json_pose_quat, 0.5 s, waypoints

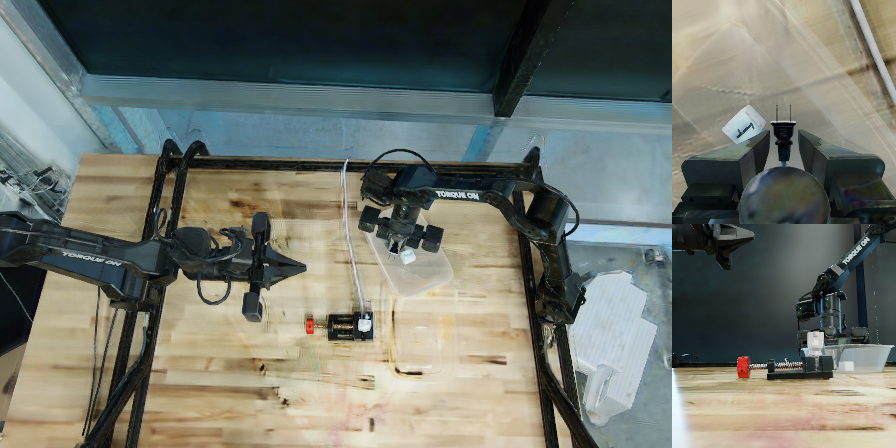R 343 -143 24, 6 21 -98, 95 -30 -1, 27. Camera 473 269 1082, 1 -40 -91, -100 -3 0
{"arm": {"position": [0.343, -0.143, 0.024], "rotation": [0.066, -0.801, -0.588, -0.085], "gripper": 0.027}}

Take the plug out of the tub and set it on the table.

{"arm": {"position": [0.343, -0.143, 0.022], "rotation": [0.064, -0.801, -0.589, -0.086], "gripper": 0.000}}
